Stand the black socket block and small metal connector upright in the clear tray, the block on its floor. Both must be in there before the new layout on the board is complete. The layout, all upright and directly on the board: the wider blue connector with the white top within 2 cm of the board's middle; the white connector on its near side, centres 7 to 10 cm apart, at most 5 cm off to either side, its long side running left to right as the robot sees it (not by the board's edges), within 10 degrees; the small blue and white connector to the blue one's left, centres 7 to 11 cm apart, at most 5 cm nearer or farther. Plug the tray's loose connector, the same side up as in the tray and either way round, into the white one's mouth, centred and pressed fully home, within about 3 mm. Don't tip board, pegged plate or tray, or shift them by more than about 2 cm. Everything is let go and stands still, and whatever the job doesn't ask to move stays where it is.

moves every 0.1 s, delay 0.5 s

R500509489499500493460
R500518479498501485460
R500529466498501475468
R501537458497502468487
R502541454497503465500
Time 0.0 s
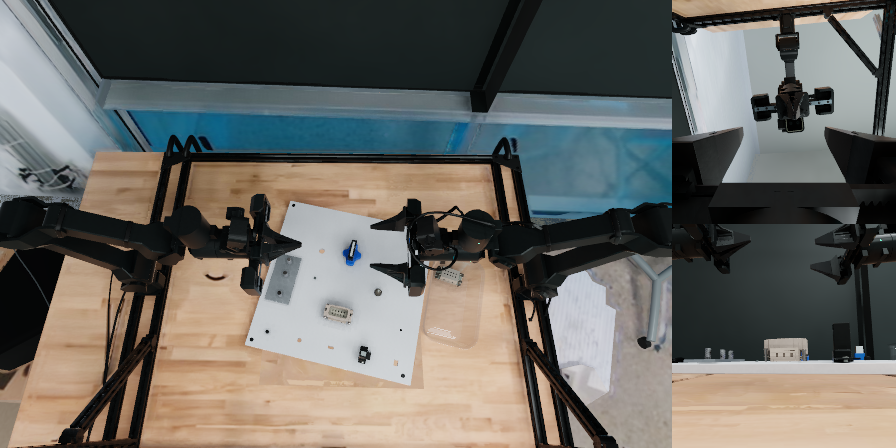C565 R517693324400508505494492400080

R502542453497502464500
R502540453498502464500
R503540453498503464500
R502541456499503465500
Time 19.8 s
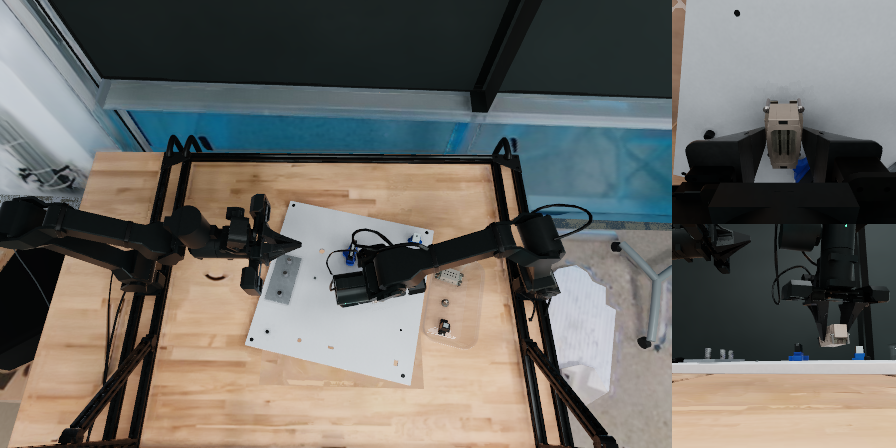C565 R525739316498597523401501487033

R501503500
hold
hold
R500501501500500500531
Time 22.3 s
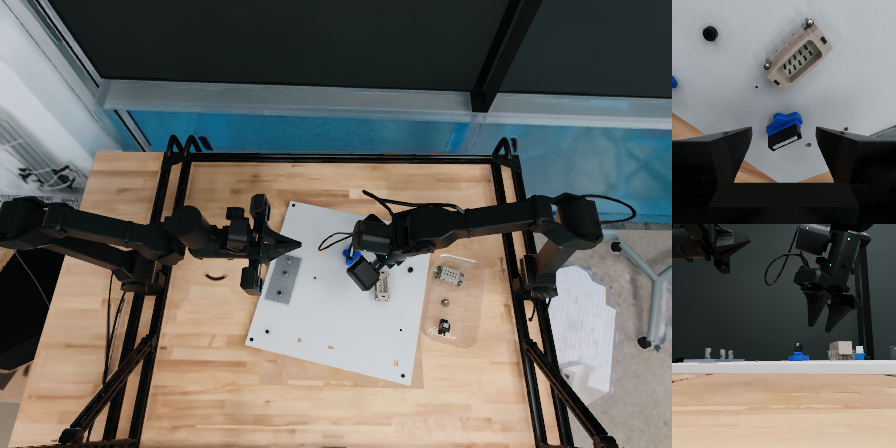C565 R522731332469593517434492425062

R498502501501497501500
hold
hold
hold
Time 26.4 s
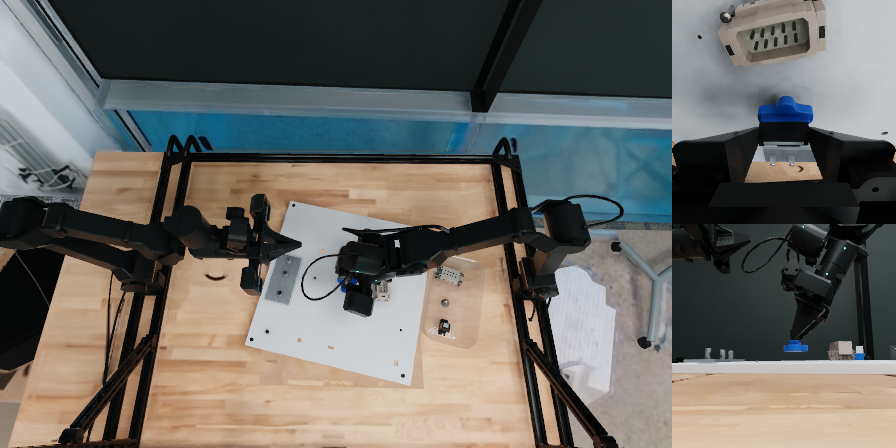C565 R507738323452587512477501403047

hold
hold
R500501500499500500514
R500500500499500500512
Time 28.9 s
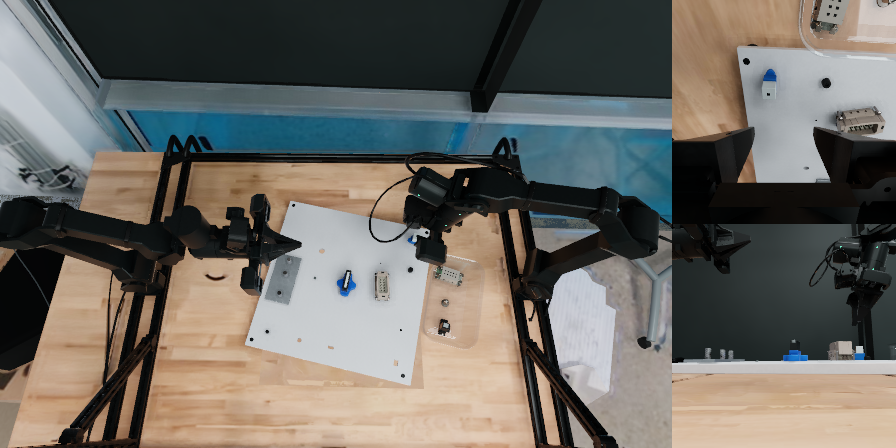C565 R550727346471596507479501402058

hold
R497510501500500500482
R493520501500500500482
R494522500500500500488
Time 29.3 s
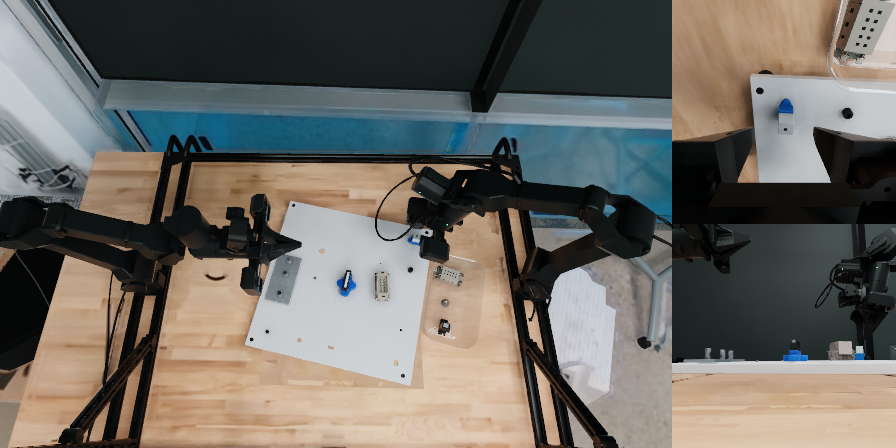C565 R554736349474597505480500402058

R496515501
R498508501
R499503500
hold
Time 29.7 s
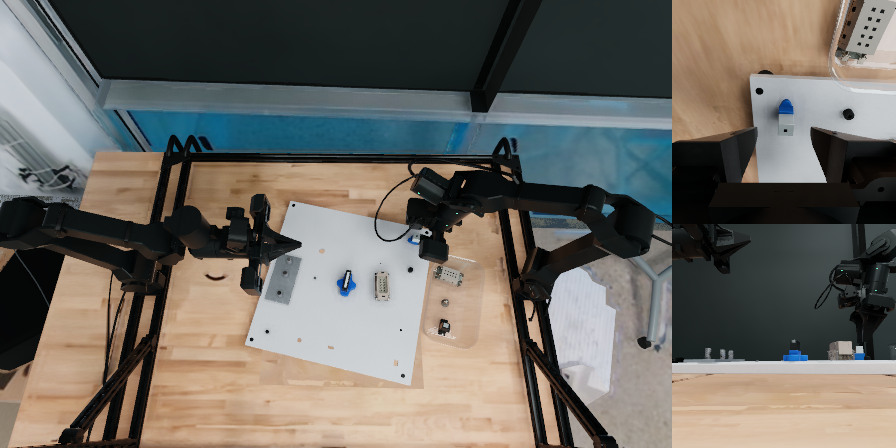C565 R553738349474597505481500402047

hold
hold
hold
R500500500500500500460
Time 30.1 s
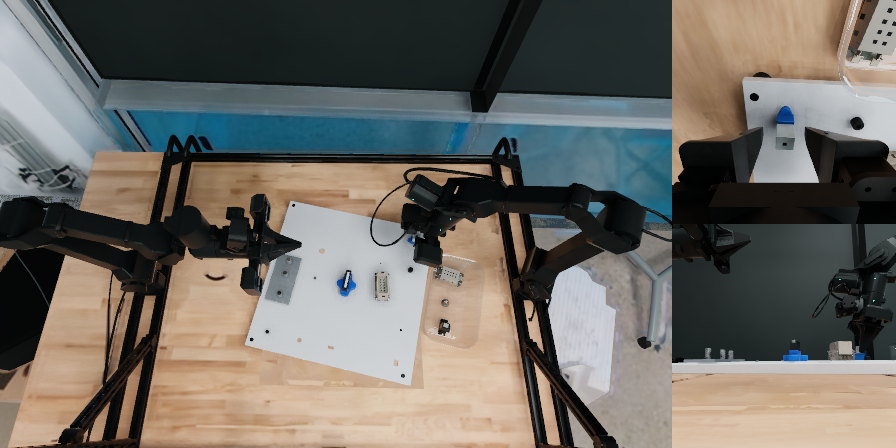C565 R551744350474596505481500402040

R501500500500500499460
R500500500500500500472
R500500500500500500484
R500500500500500500484
R500500500500500500484
R500489500
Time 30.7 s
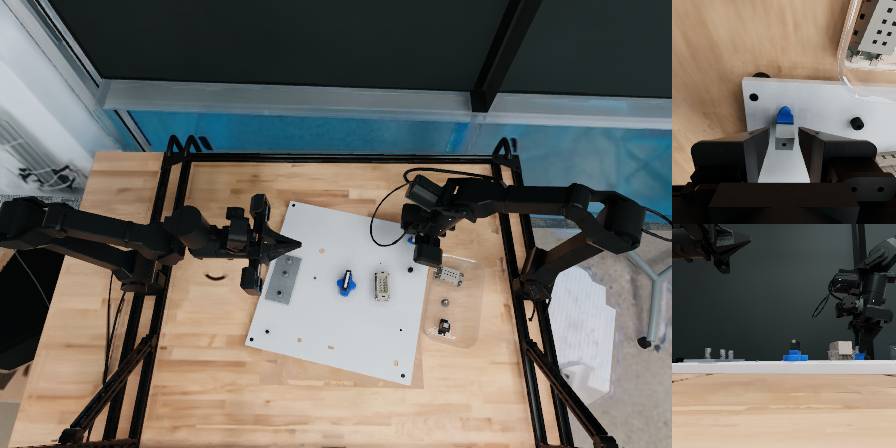C565 R551744350474596505481500402022

R500478499
R495473494
R492475489
R494486492
R498495497
hold
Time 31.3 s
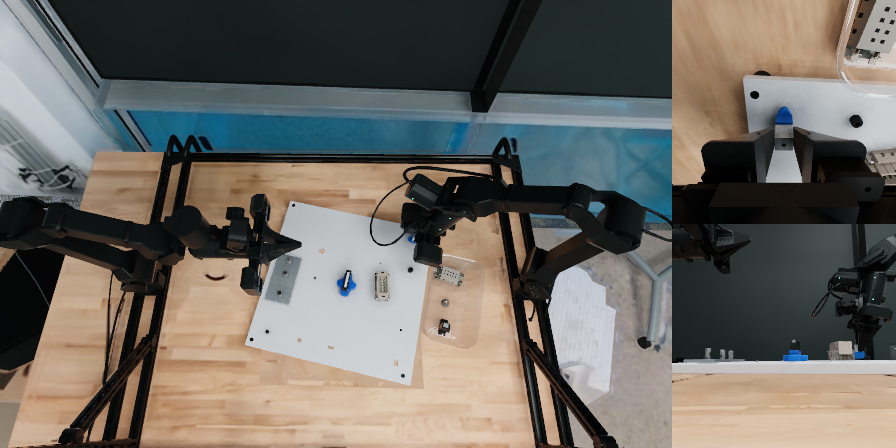C565 R551741350475597505481500402016

hold
R491499489
R482499477
R470499462
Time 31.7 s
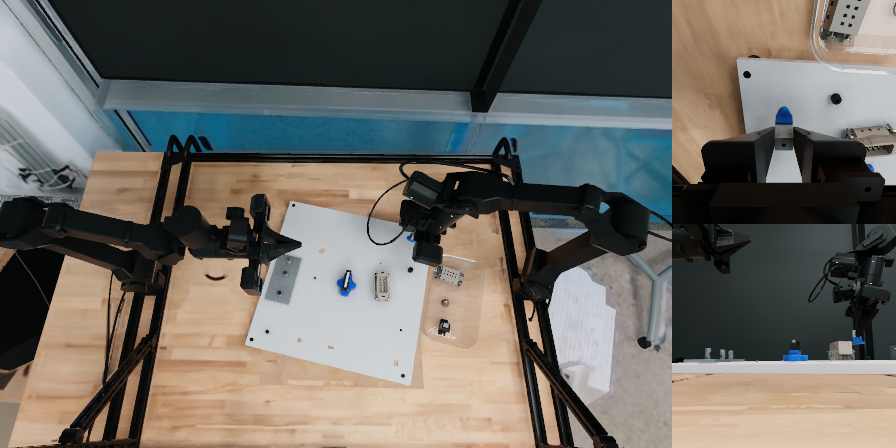C565 R549734347474597505481500402016

R462499453499500500490
R459499449
R459499450499501501490
R459499449
R458498448
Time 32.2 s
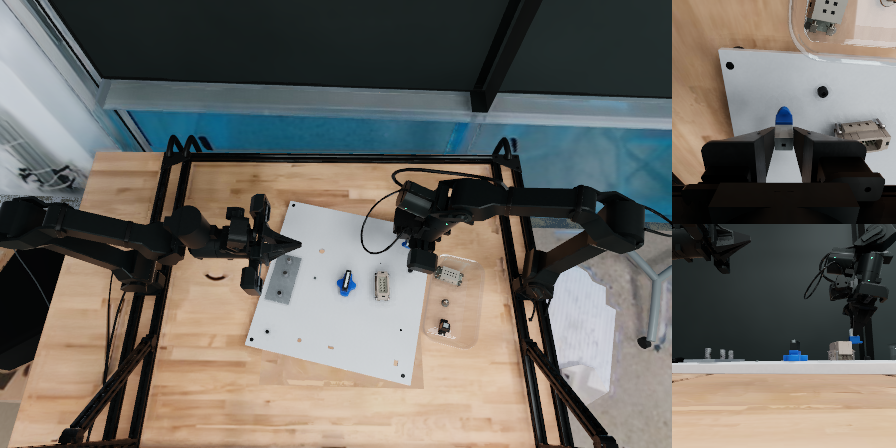C565 R544734341475597506481501402016

R460503450499500500490
R462507452
R472515467
R482520480
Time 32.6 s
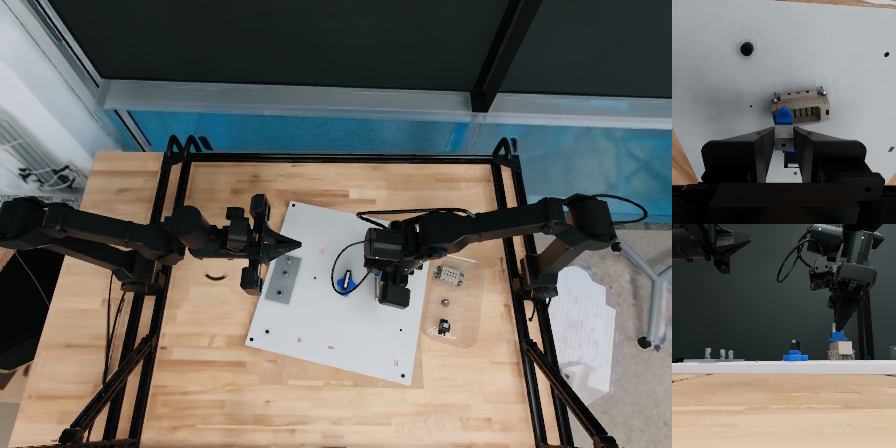C565 R527734322474596505481500402016

R493520493
R497514497
R499507500
R500503501
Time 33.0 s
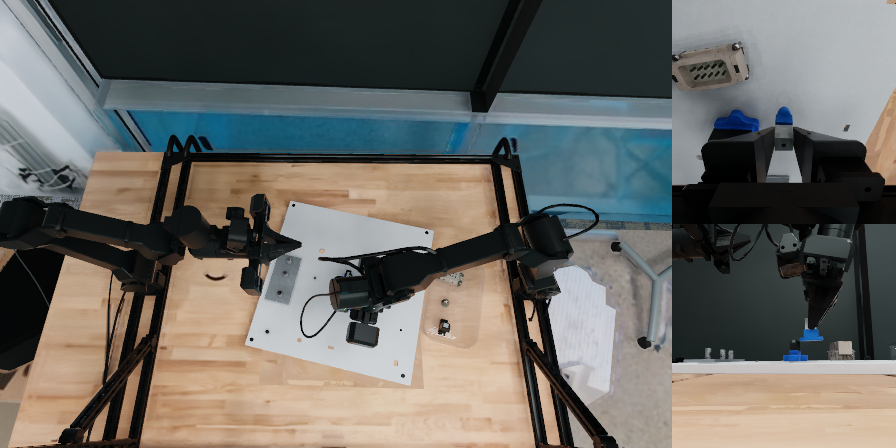C565 R511737303474597505481500402016

hold
hold
hold
R500500500500500500527
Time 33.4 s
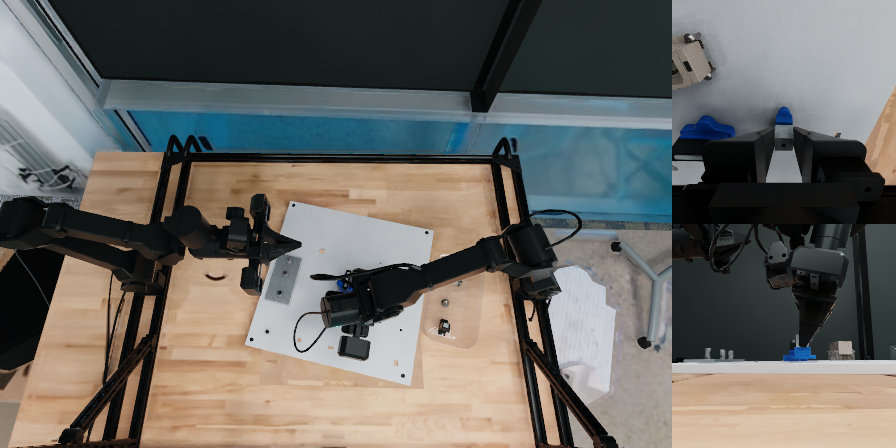C565 R508743300474597505481500402016

R500499500500500500527
R500500500500500500523
R500500500500500500505
hold
hold
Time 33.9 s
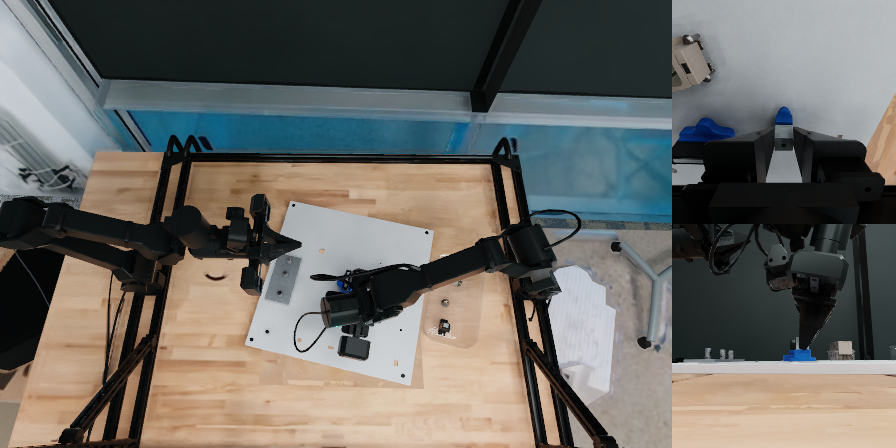C565 R508744300475597505481500402018

hold
R500488500
R501475500
R513473505500501500500
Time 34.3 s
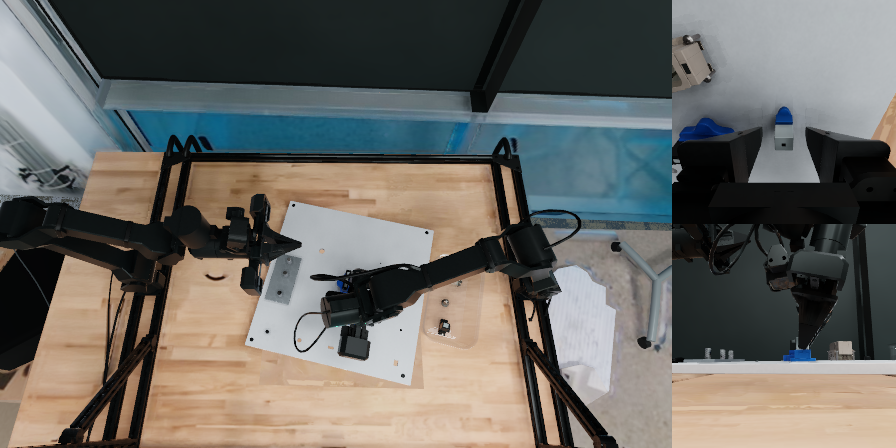C565 R508744300475597505481500402042

R524478510500502500500
R541488517500503500500
R551493522500504500500
R557498525500504500500
R557500525500504500500
R556503524500504499500
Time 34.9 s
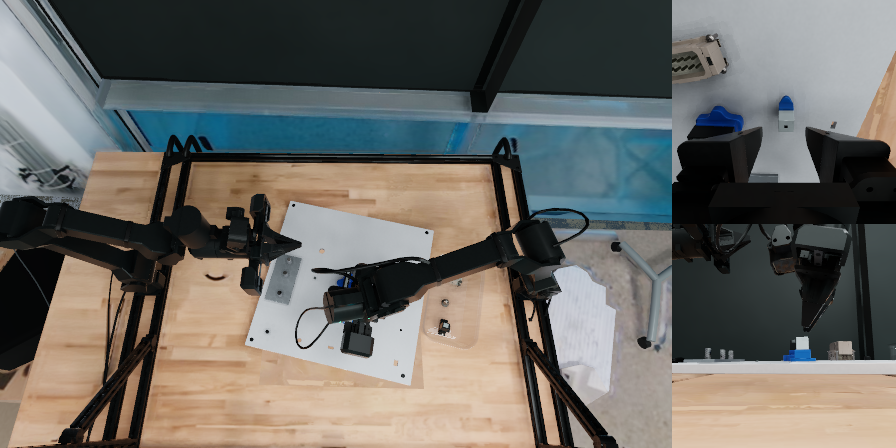C565 R511735301474597505480500402042

R556502523500504499500
R556502524500503500500
R557503524500503500500
R554506523500503500500
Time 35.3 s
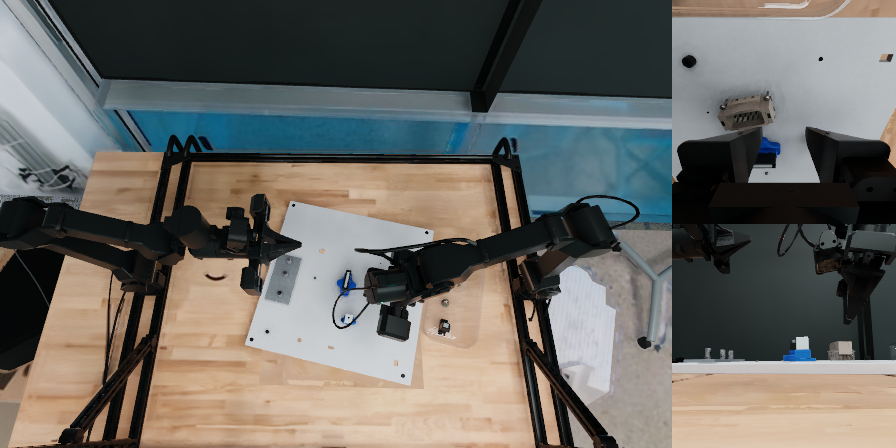C565 R532732309475597507475500403042

R552507522500504500500
R537512517
R523514512
R509509506
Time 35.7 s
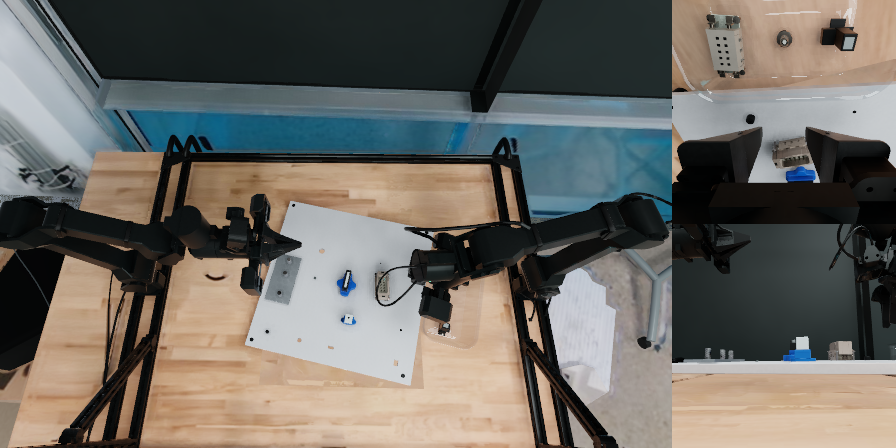C565 R555732317475597508470500405042

R503503502
hold
hold
hold
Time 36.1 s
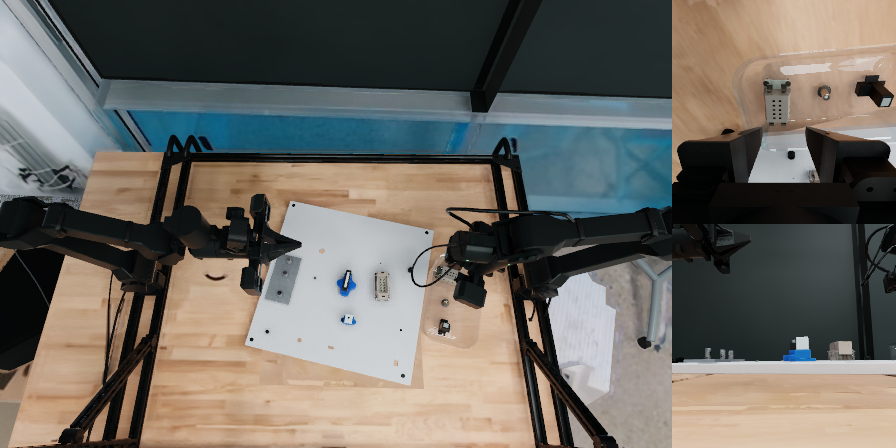C565 R573735325476597509466501406042

R496511500
R493522501
R493528502
R493527503
R494520502
R496514501
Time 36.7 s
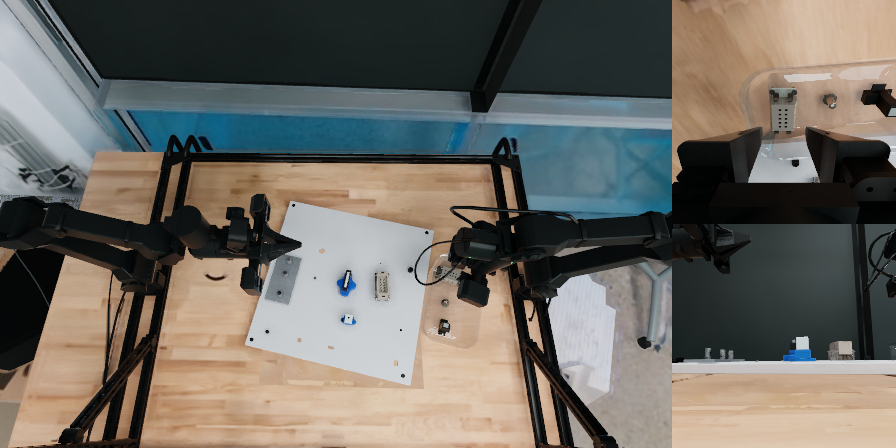C565 R574737326475597509467500406042

R498507500
R500503501
hold
hold
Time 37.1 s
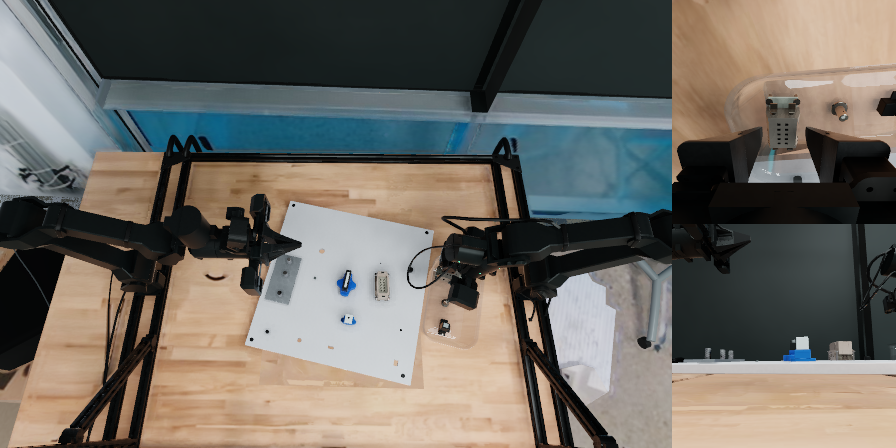C565 R572747327475596509466500406042

hold
hold
R500500500500501500460
R500500500500501500460
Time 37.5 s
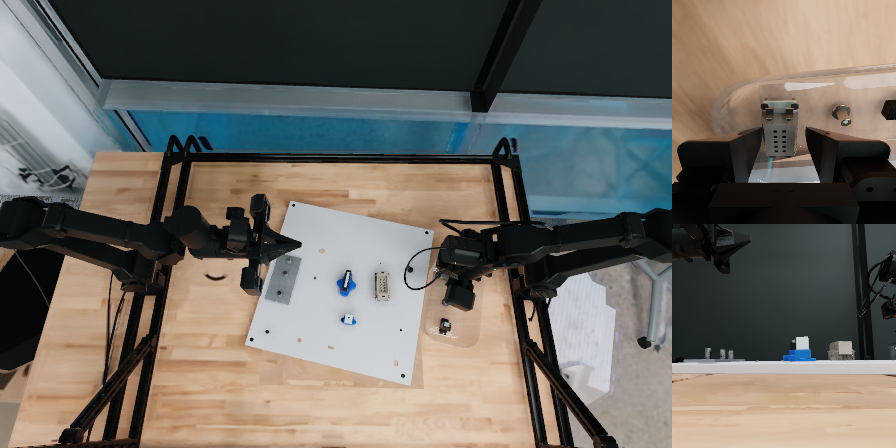C565 R571750327475596509466500406042

R501500500500500500467
R501500500500500500467
R500500500500500500467
R500485500
